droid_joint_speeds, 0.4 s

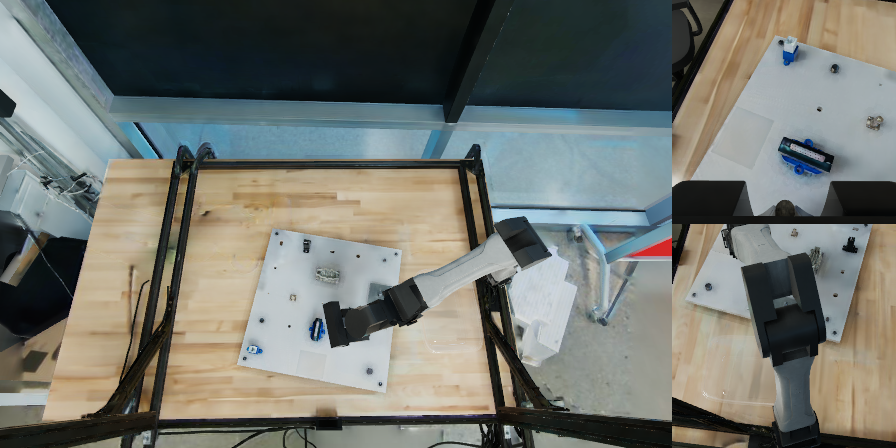R joints 23 104 74 -18 8 8, 427 164 91, 68 13 -73, 20 -98 1, 13. Camera 460 293 1065, -2 -40 -92, -100 1 2

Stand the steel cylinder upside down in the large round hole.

[0.01, 0.05, 0.03, -0.05, -0.01, 0.02, 1.00]
